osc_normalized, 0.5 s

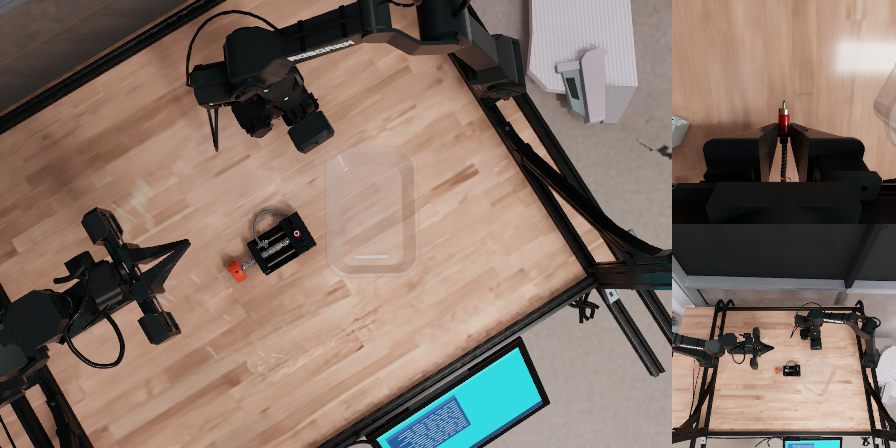R 297 -124 50, -20 14 -97, 3 99 14, 10. Camera 400 152 1180, -4 -7 -100, -86 52 0

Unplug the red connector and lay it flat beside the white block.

[-0.045, -0.071, -0.122, 0.017, 0.150, -0.035, 1.00]
